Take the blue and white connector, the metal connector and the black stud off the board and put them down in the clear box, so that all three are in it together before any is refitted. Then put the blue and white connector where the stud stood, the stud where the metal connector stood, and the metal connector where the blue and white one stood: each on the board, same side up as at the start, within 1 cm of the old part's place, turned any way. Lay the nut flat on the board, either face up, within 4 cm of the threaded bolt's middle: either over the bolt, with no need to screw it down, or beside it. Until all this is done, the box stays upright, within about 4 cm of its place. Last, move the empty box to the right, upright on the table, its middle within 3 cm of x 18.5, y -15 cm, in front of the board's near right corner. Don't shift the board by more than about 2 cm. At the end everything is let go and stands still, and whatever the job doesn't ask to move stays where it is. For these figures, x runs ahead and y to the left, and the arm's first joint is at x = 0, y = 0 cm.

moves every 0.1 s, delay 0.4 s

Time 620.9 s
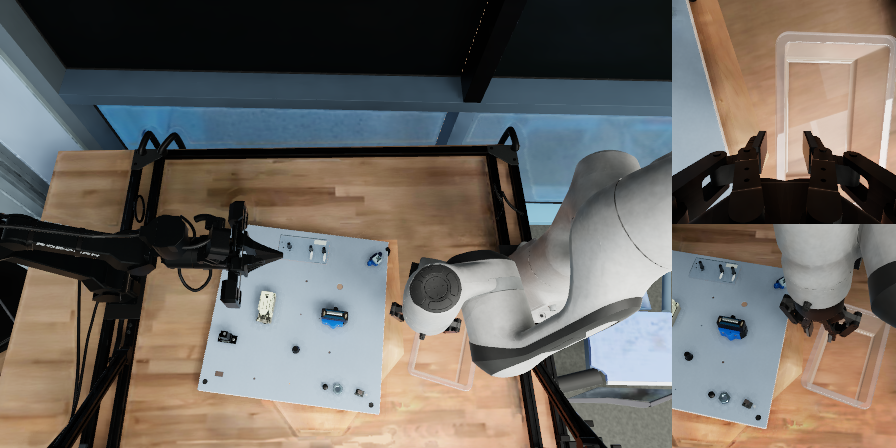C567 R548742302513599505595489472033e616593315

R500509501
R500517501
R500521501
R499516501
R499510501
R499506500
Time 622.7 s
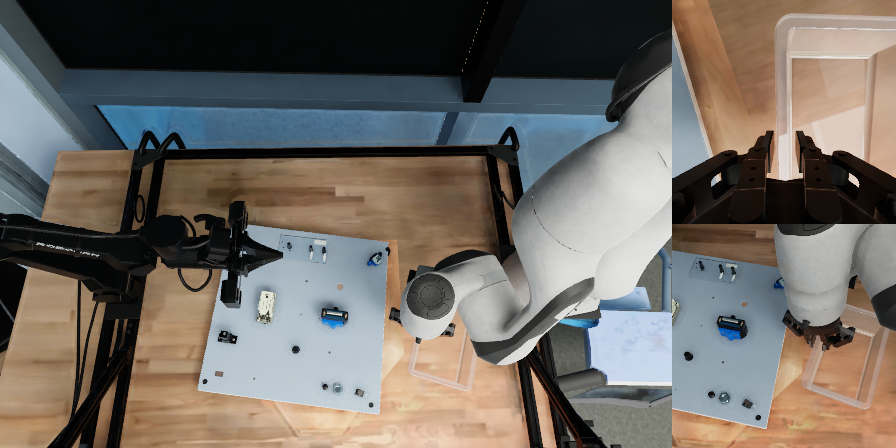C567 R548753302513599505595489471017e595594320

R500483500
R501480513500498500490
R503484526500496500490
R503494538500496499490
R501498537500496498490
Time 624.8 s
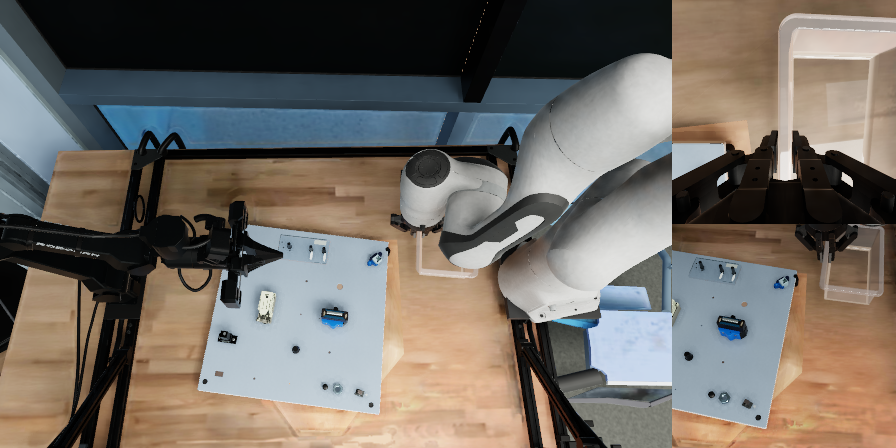C567 R551747356513599507599488492012e604592326

R500506511500499501490
R499503508
R500503505
R500505502
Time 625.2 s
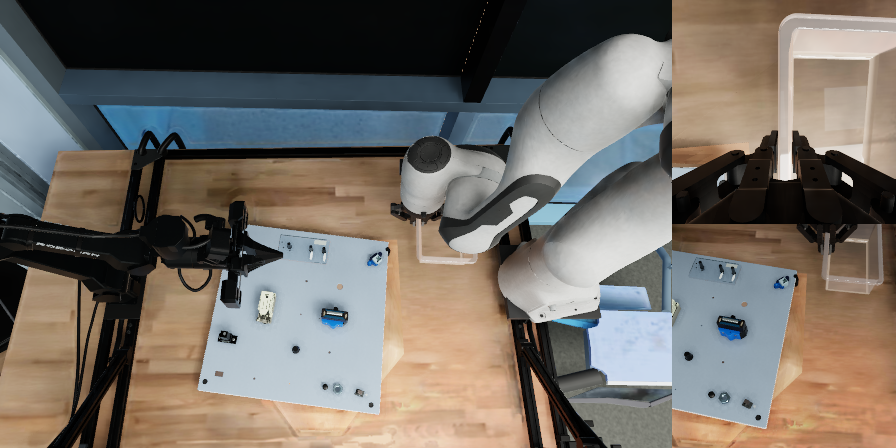C567 R551749363512599508599488495012e601592330

R498507501
R499508500
R499507501
R499504500
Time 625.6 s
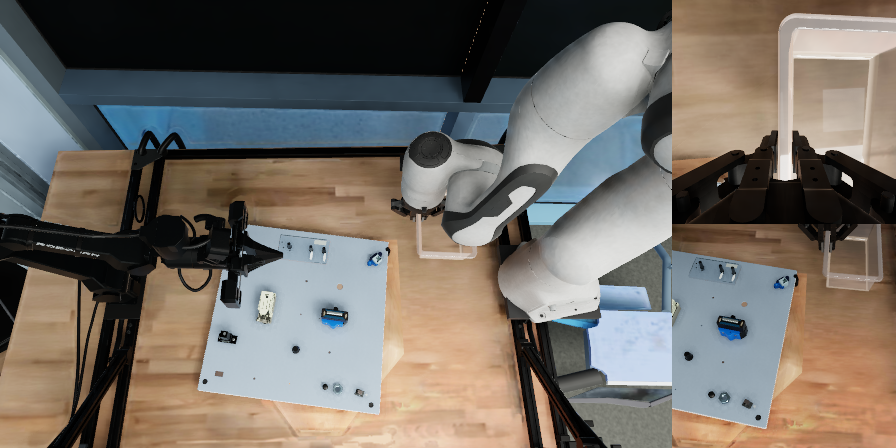C567 R551750366511599508599489496012e599593335

R499502500
R499501500500500501524
R499500500500500501524
R500501500500500500524
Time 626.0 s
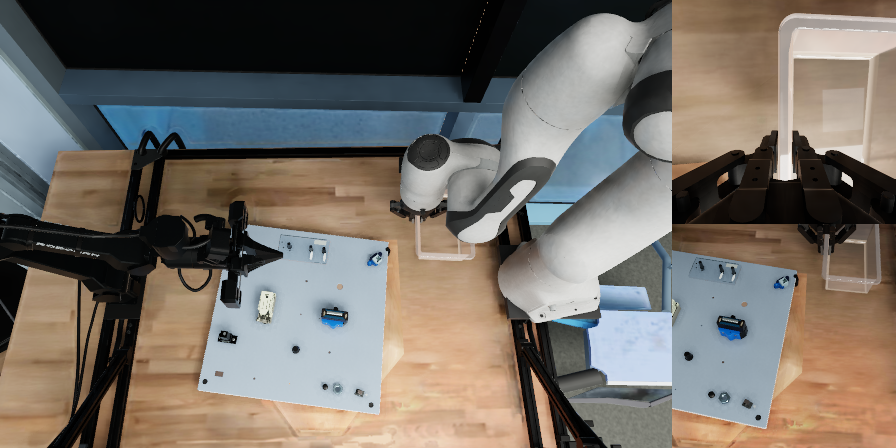C567 R551753366511599508599489496012e596594339

R501501500500500500515
R500501500500500500506
hold
hold
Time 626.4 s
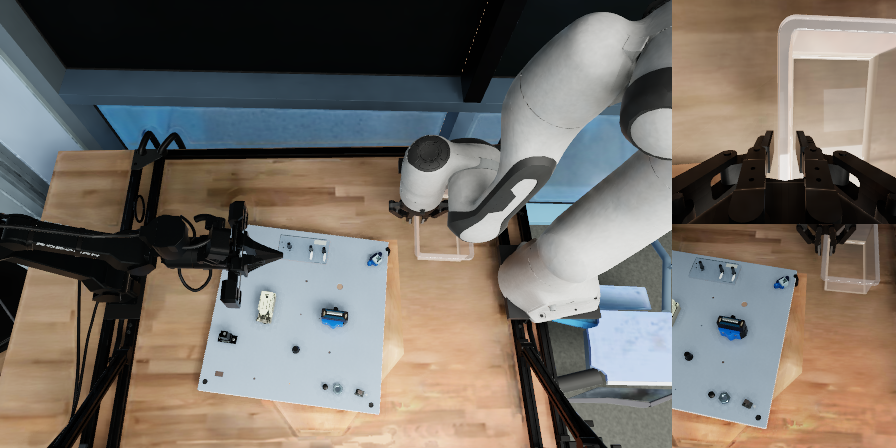C567 R551753366511599508599490496026e596594339

R498486499
R497472498
R497458495
R498456492
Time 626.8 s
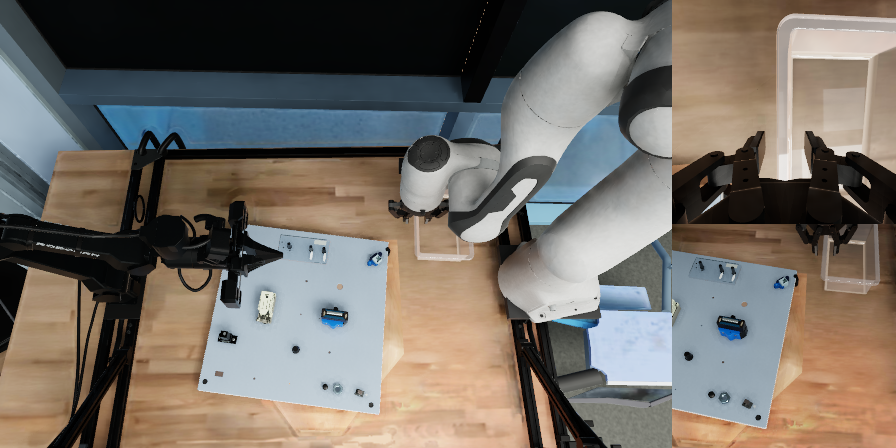C567 R551753366511599508599490496036e597594338

R498461495499500500540
R498462497499500500540
R499477496499500499540
R500492496499500499537
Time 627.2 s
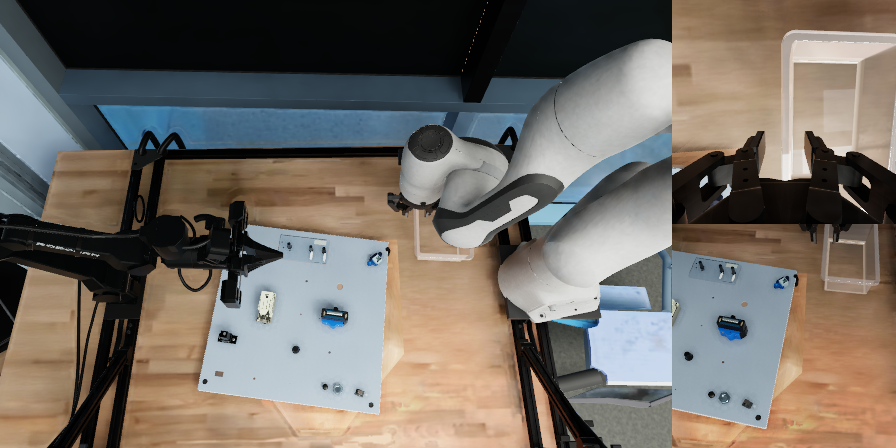C567 R549741365510599509599490496036e607592324

R501504499499500500528
R500502500500500501519
R500499500500499500510
hold
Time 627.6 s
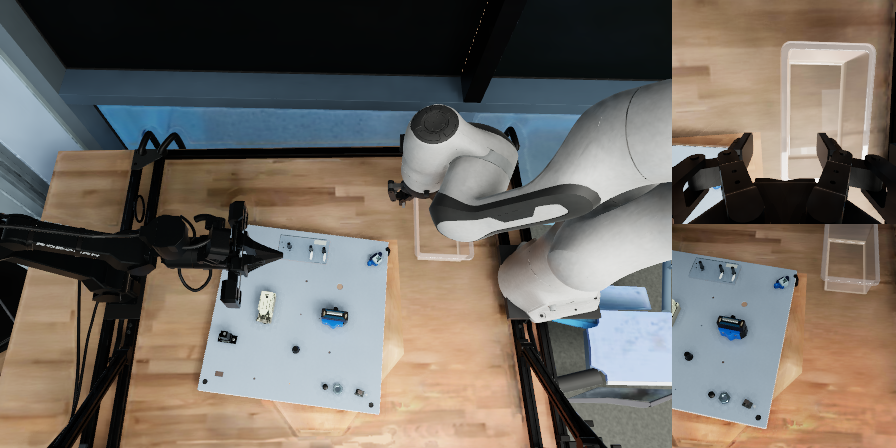C567 R548729364511599509599489496062e621593313

hold
hold
hold
hold
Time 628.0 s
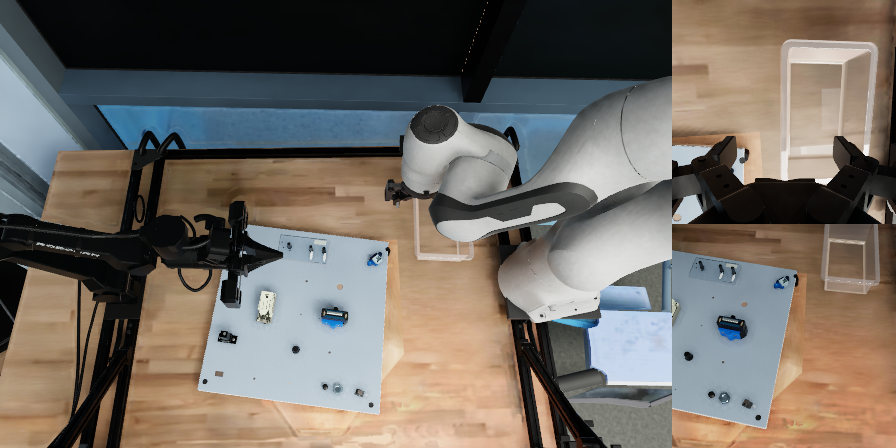C567 R548730364511599508599489497085e621593313

hold
hold
hold
hold
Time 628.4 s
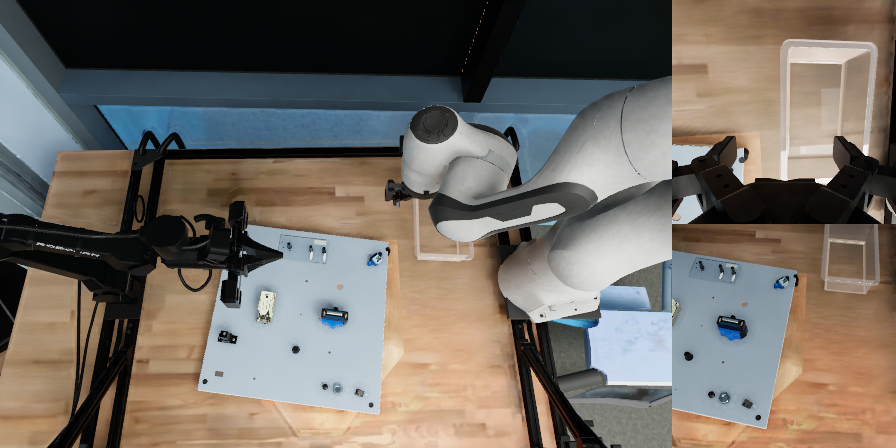C567 R548730364511599508599489497085e621593313

hold
hold
hold
hold
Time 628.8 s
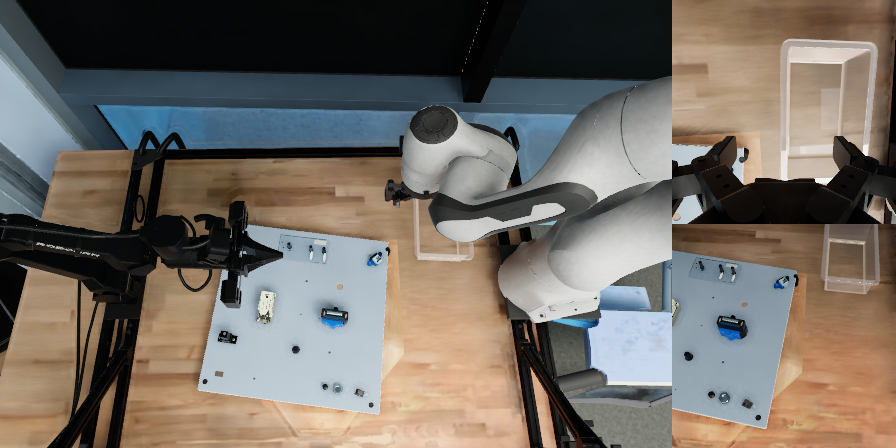C567 R548729364511599508599489497085e621593313

hold
